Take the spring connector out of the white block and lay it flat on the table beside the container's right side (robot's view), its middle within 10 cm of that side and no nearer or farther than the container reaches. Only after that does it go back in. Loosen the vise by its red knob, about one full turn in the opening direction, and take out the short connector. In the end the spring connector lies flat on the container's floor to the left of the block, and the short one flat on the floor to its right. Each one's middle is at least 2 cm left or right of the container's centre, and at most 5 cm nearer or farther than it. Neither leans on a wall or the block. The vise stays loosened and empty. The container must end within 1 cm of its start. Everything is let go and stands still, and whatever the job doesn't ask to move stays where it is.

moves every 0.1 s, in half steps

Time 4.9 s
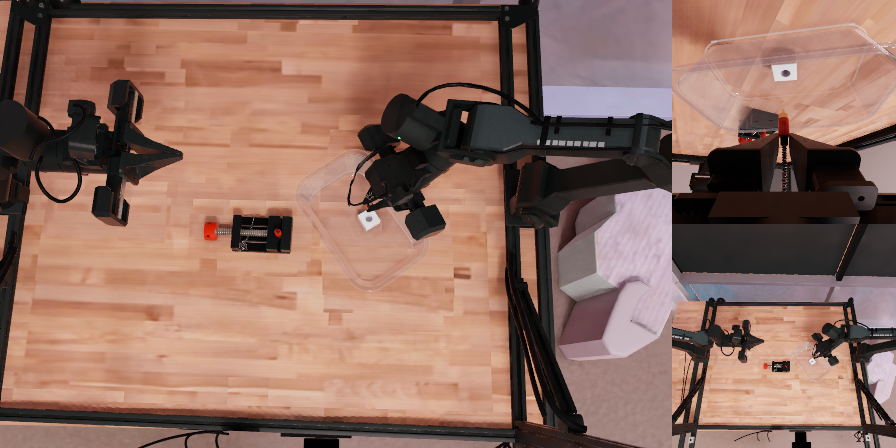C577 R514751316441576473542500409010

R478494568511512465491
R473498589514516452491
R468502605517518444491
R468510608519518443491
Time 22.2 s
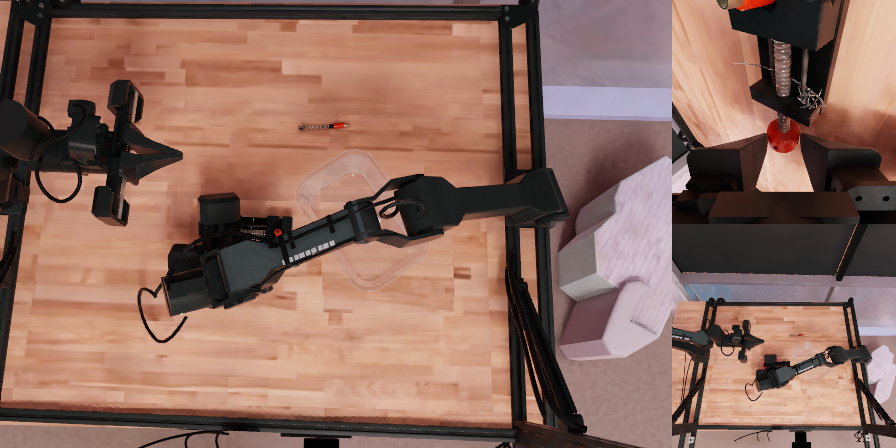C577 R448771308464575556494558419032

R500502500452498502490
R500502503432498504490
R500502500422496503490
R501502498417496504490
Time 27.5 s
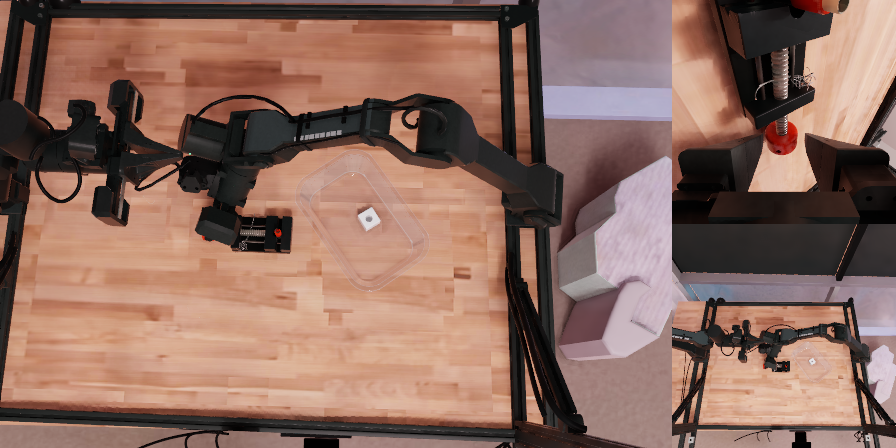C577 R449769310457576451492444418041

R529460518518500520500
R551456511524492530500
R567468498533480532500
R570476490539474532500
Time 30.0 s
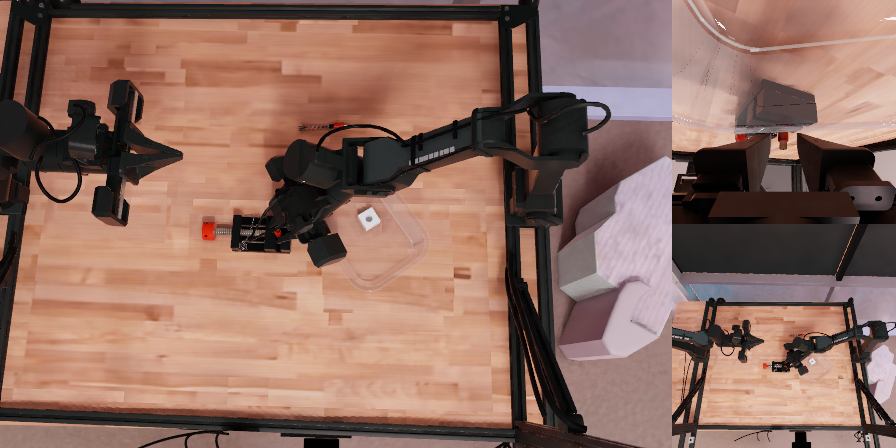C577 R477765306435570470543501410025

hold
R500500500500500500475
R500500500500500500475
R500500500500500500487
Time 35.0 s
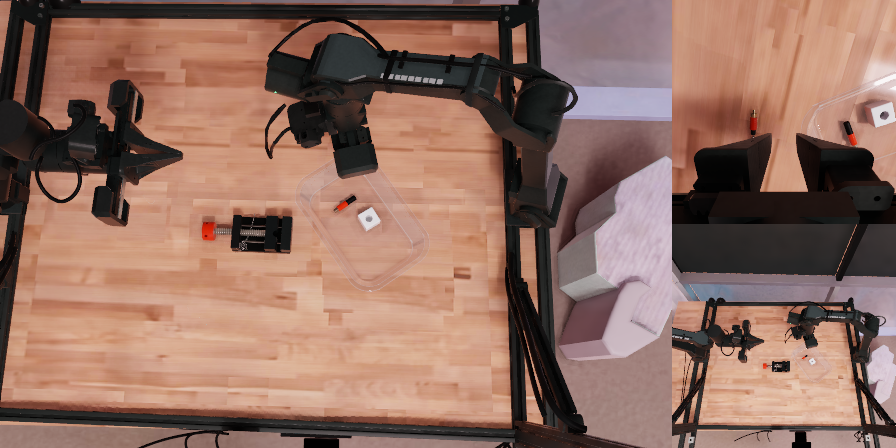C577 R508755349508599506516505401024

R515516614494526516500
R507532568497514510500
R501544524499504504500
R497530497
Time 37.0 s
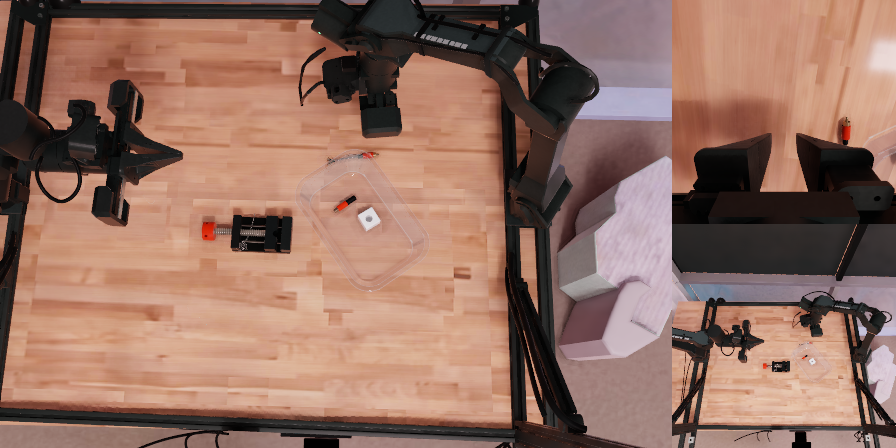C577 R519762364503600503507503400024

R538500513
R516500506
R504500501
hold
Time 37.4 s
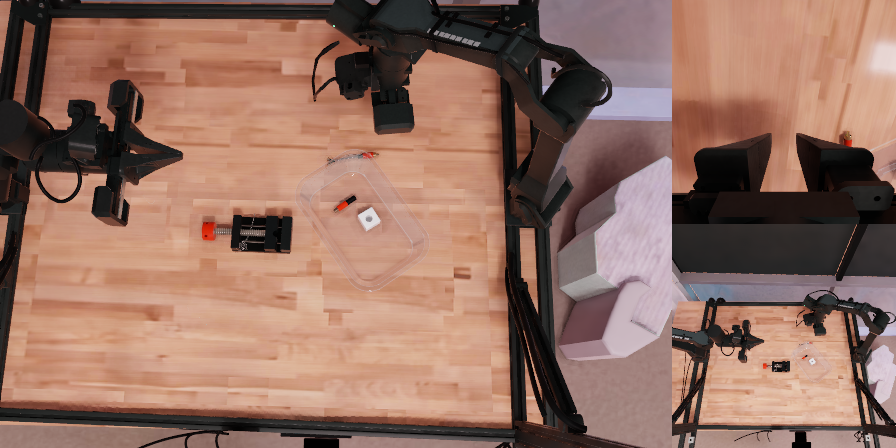C577 R522762365503600503507503400024

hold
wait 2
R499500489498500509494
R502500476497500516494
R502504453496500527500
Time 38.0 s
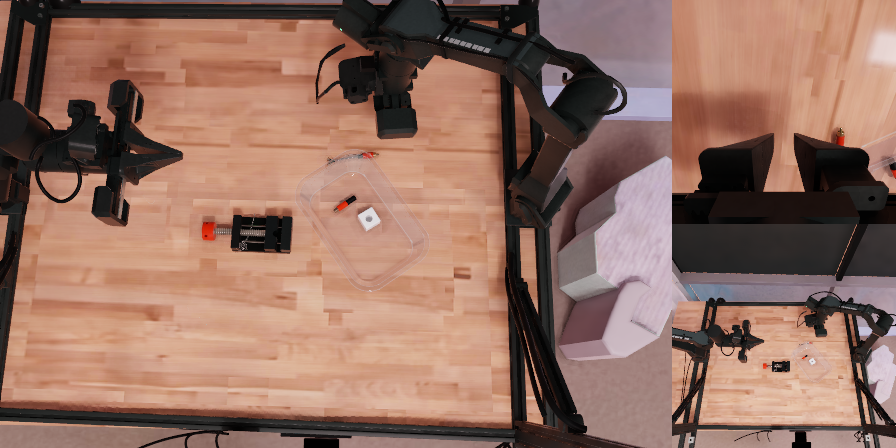C577 R523762362495600502507503400019

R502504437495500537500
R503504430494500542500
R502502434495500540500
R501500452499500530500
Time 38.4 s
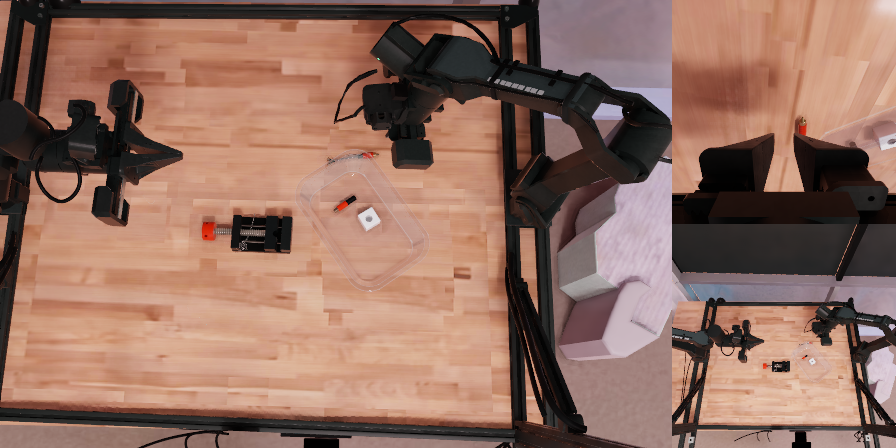C577 R523762349468595500506502400019

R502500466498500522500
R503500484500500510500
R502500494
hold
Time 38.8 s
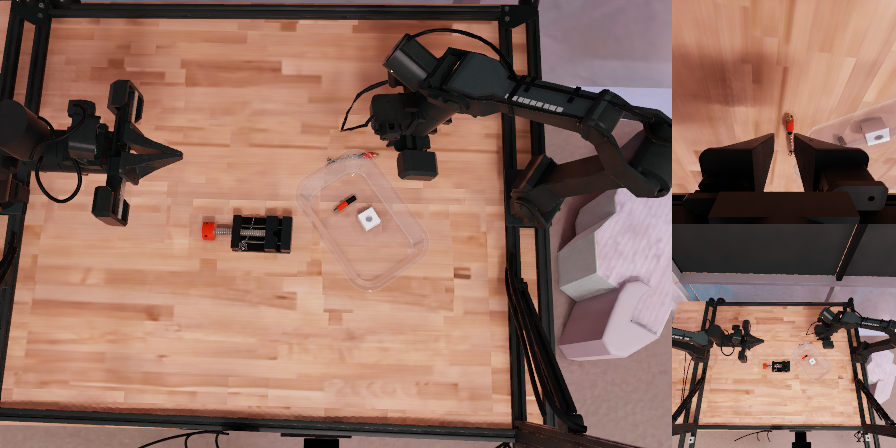C577 R523762346462592500506502400019

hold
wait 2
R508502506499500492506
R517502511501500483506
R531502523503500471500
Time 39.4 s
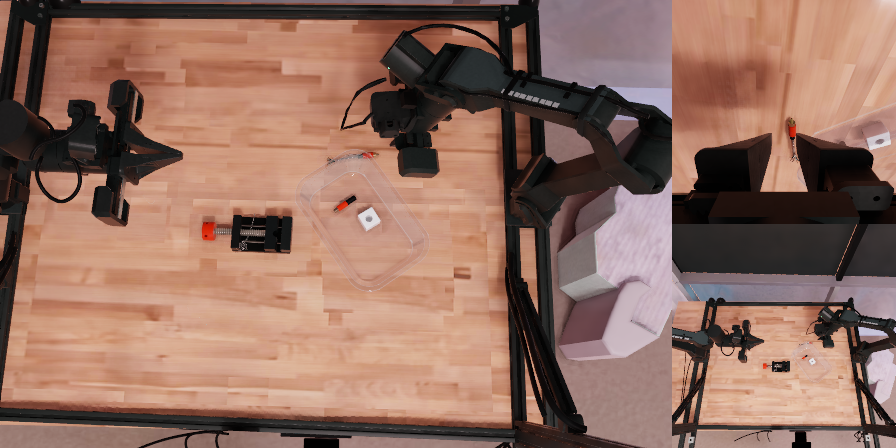C577 R526762347469595500506502400024

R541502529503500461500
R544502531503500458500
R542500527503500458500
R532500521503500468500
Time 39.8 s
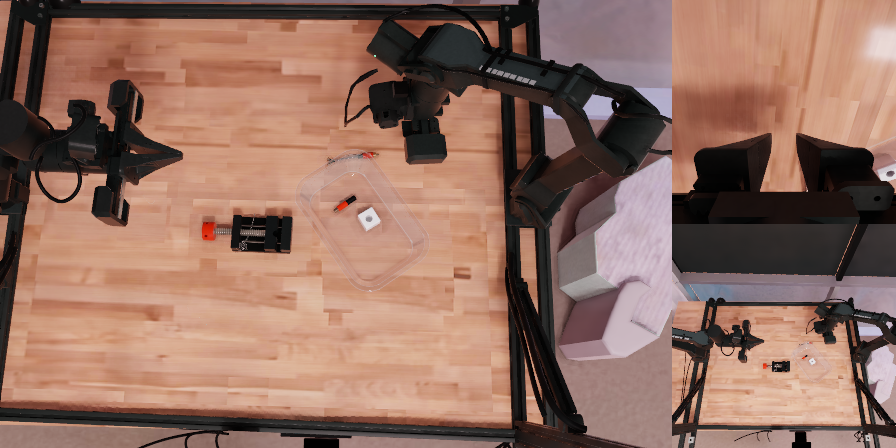C577 R534762353496600502507502400024

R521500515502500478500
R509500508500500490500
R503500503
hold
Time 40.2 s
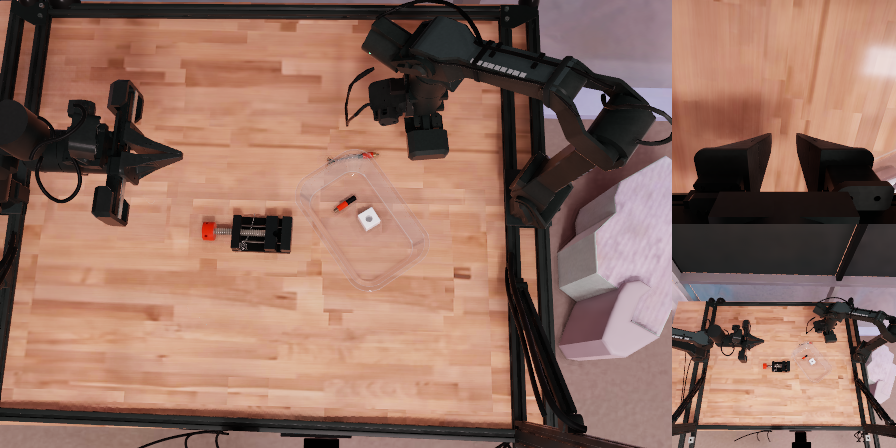C577 R535762354503600502507502400024

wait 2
R489504494498496509500
R482508490498494519500
R466514482495488532500
R453518475493482541500
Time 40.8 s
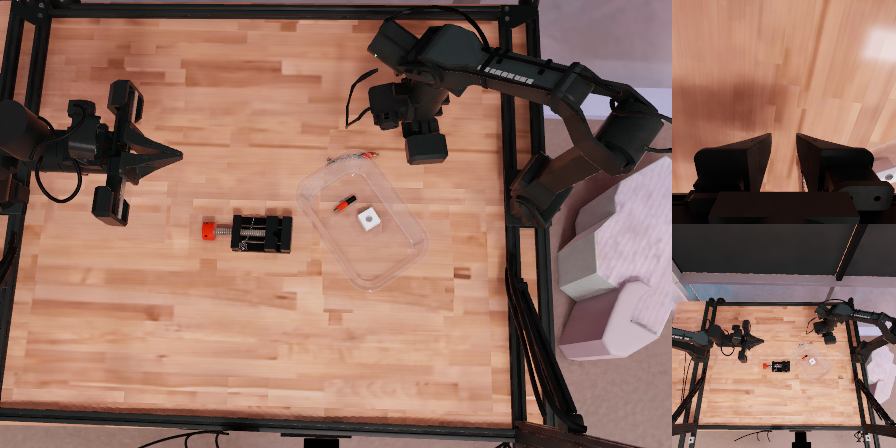C577 R531764352487599499512501401024

R446522468491480549500
R443522466490480554500
R447522470490482546500
R453524475494484539500
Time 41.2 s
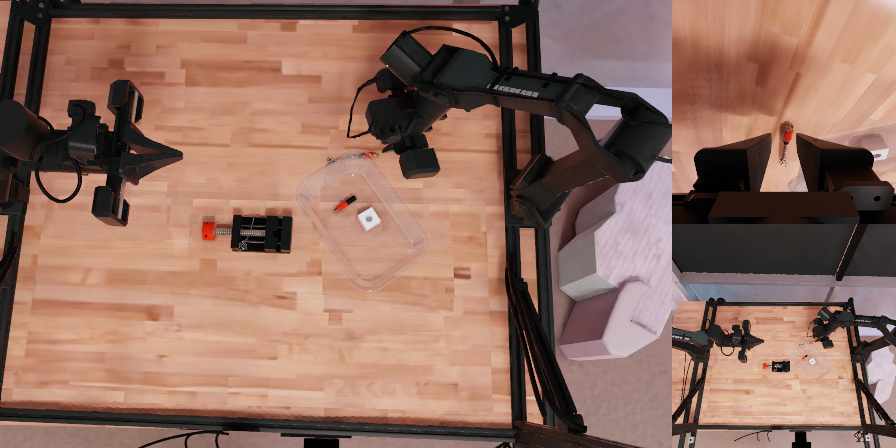C577 R521769346456589489524500403024

R467526483498492522500
R475530487499496507500
R484522494
R491516495
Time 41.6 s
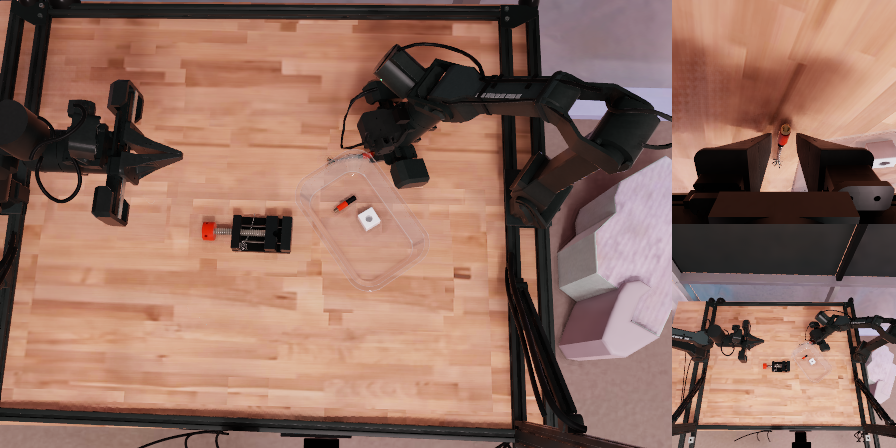C577 R516774343451586487527501404024

R497508497
R500504500
hold
hold
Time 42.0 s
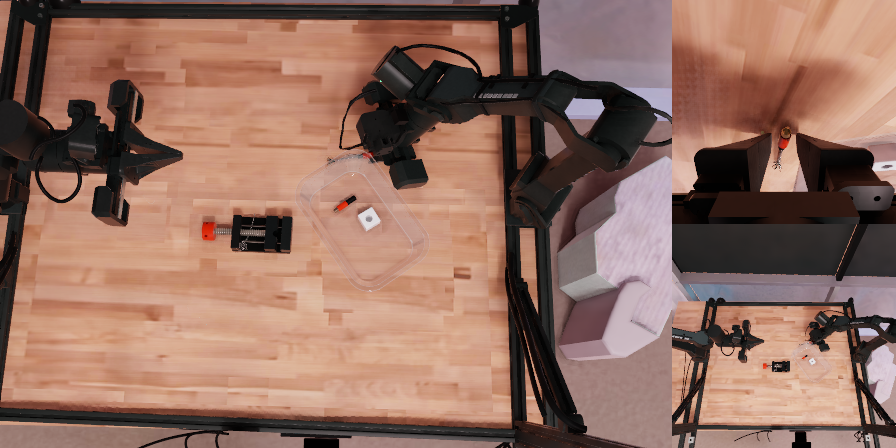C577 R516775343451586488527501404024

hold
hold
R500500500500500500476
R500500497500500500476
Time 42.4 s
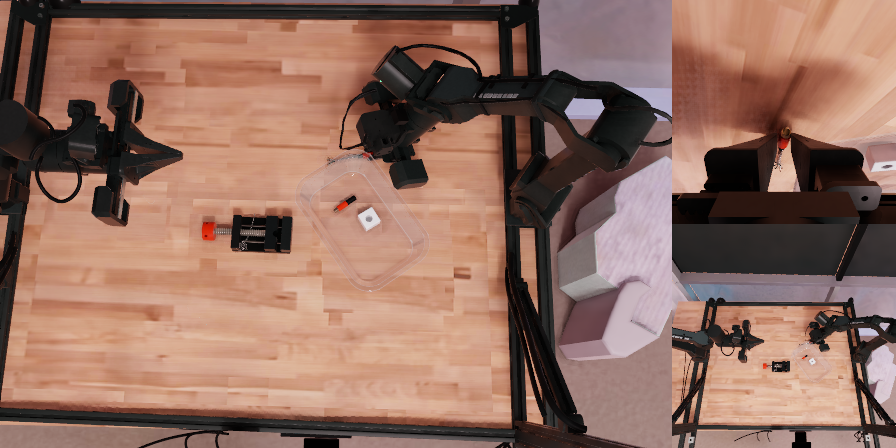C577 R516775343451586487527501404012

R500500500500500500488
R500500500500500500490
R500500500500500500490
R500500500500500500490
R498488506
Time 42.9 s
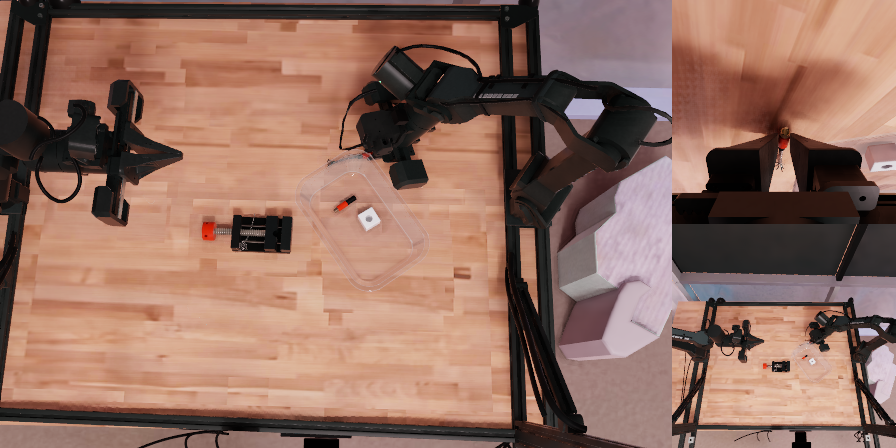C577 R516775343451586487527501404011

R498476512
R494458526
R491450534
R491436526
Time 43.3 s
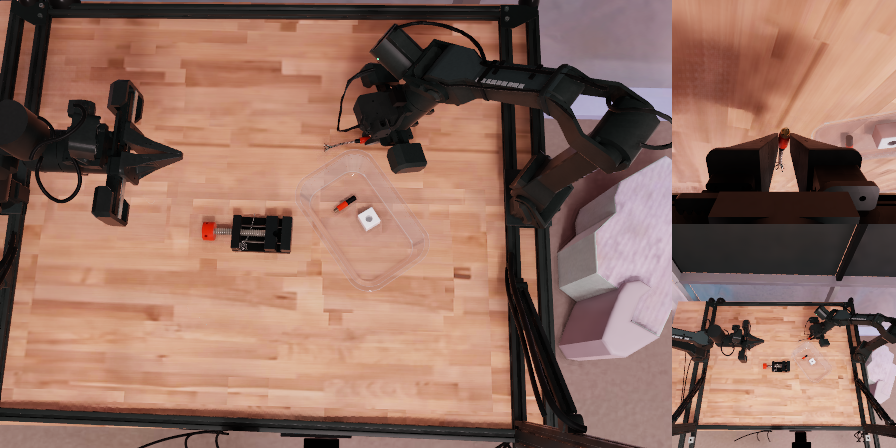C577 R514766349451586488527501404011

R496432517
R499444507
R500458503
R500480500
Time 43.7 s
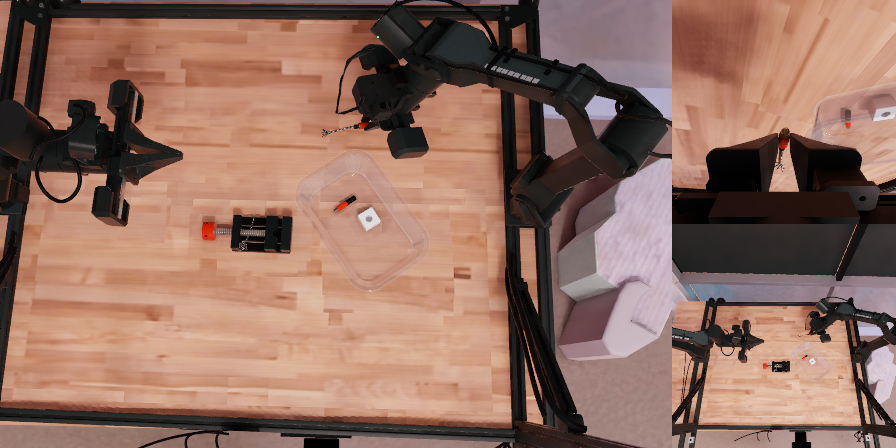C577 R514756350451586487527501404011

R500492500
hold
hold
R504500480501502498490
R509500458501504496490
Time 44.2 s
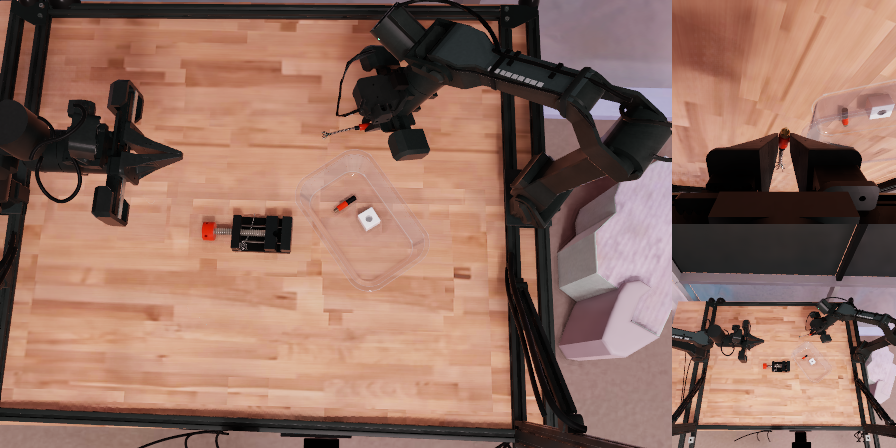C577 R514756348451586488527502404011

R517502423500506490490
R523502400500510487490
R528504384501510486490
R529502379503512484490
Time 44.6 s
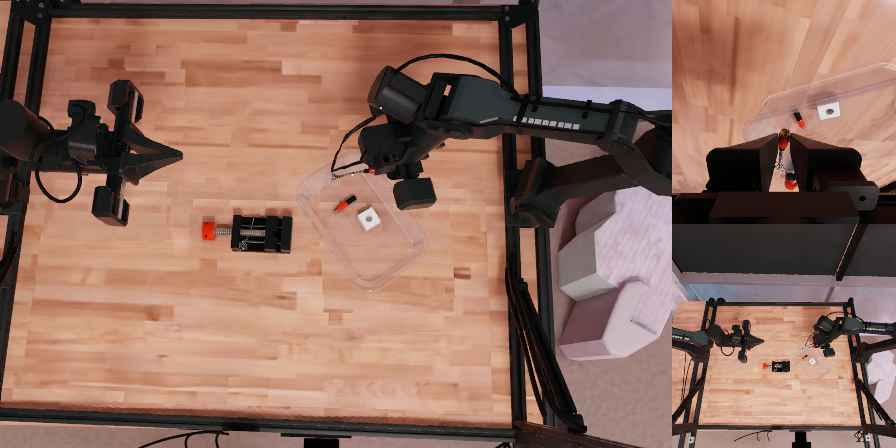C577 R518756328459591492521501402011

R531502378501512483490
R529502379500512484490
R525528404501512483490
R517548429504514480490
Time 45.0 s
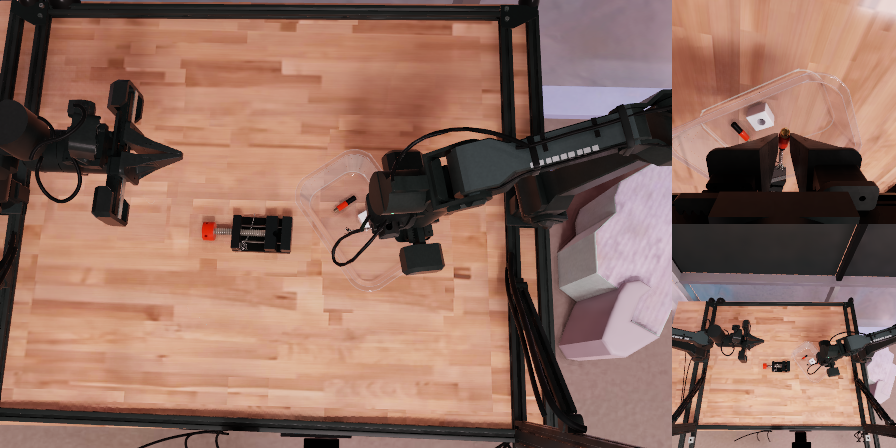C577 R524759306470595497513501401011

R508558468504510485490
R502556488502506491490
R499542502
R500524500
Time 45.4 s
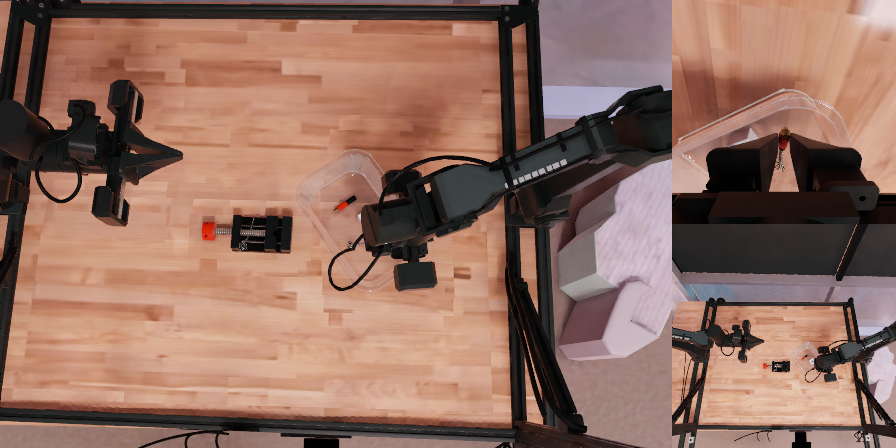C577 R524768303475597500510502400011

R500510500
R502504501
hold
hold
R500502500500500500514
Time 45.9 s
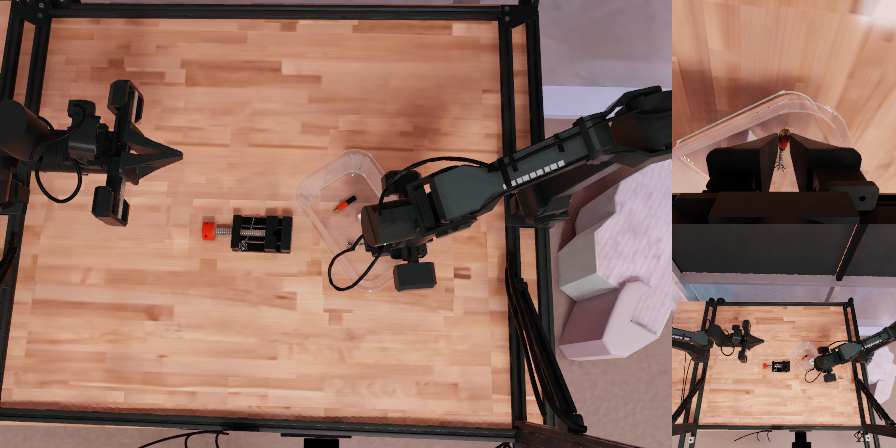C577 R524769304475597500509502400011

R500502500500500500509
R502484501502502501507
R502464501500504503500
R500434503500514516500
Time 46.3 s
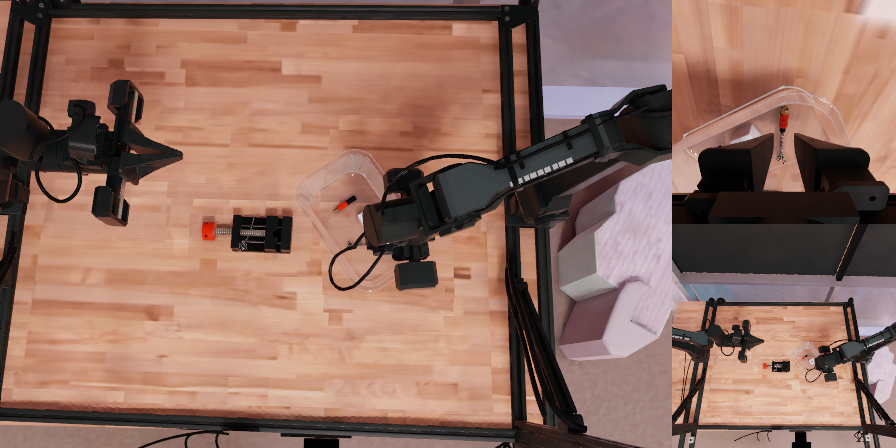C577 R524764304473596501507503400020

R501416508500526528500
R505404532500528531500
R508404556502526530500
R510410563502522525500
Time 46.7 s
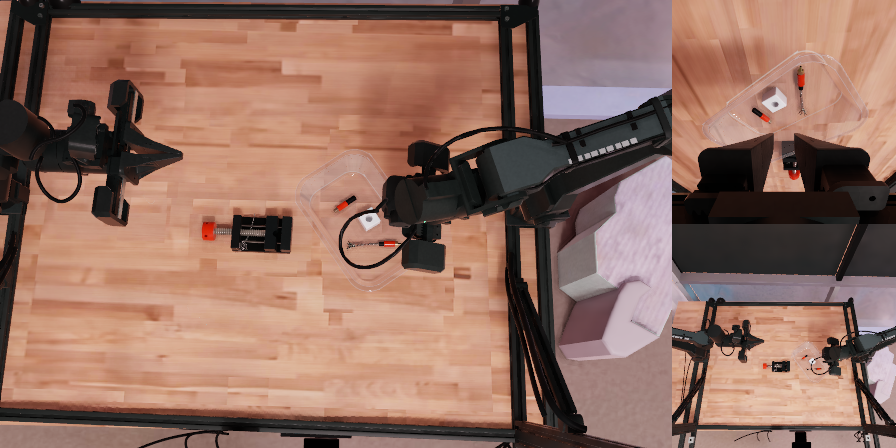C577 R525746311455589508488503401020

R510420560502522523500
R509442543500516516500
R506460531501510511500
R503482513
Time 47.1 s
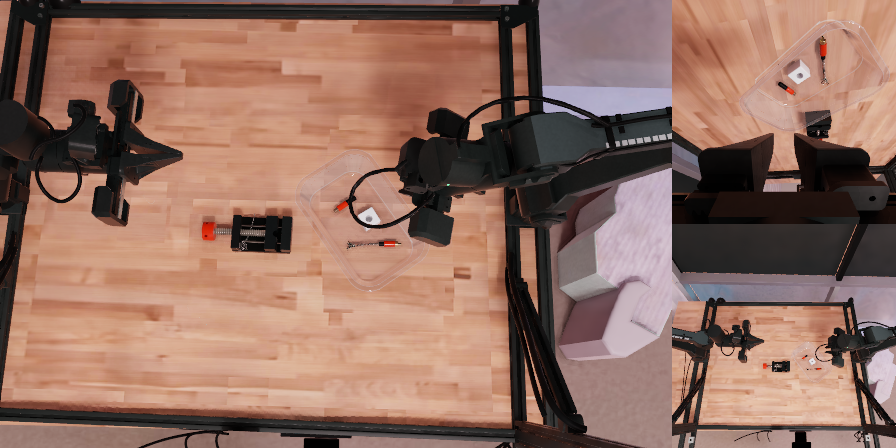C577 R526736319447584514478502402020

R499492504
hold
hold
hold
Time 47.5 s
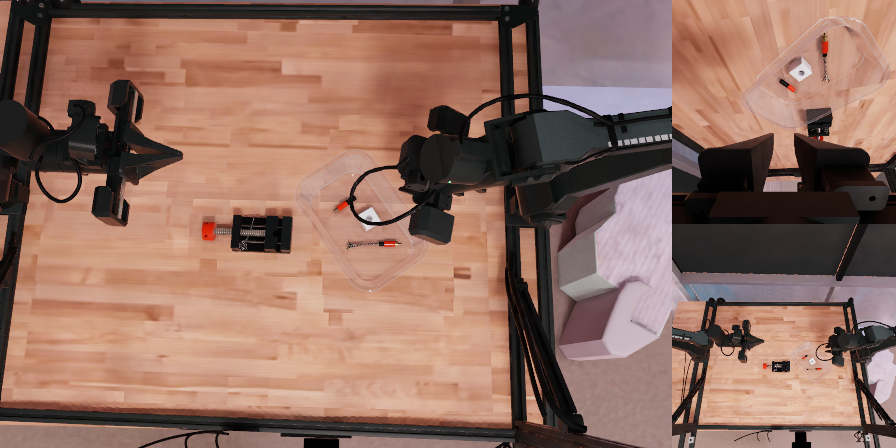C577 R526735319447583514478502402020

hold
hold
hold
hold
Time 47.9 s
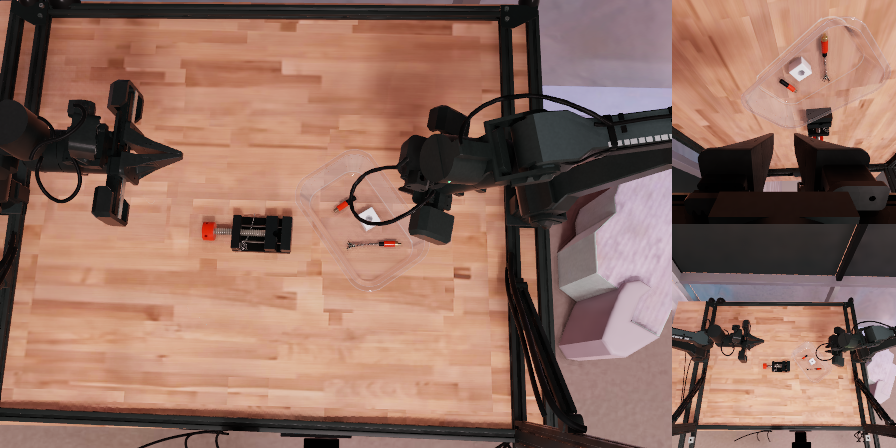C577 R526735319447583514478502402020

hold
hold
hold
hold
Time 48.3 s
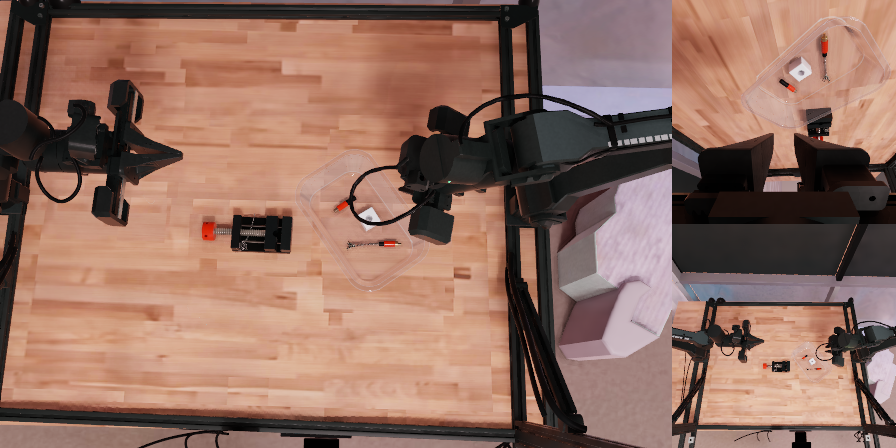C577 R526735319447583514478502402020

hold
hold
hold
hold
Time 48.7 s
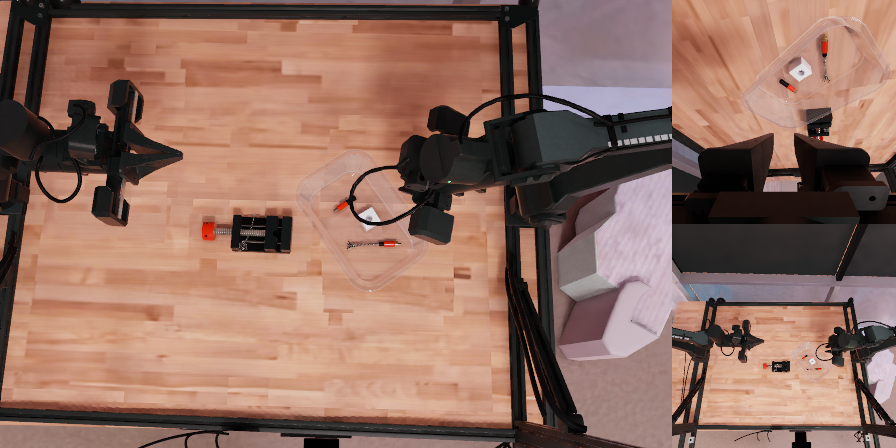C577 R526735319447583514478502402020

done
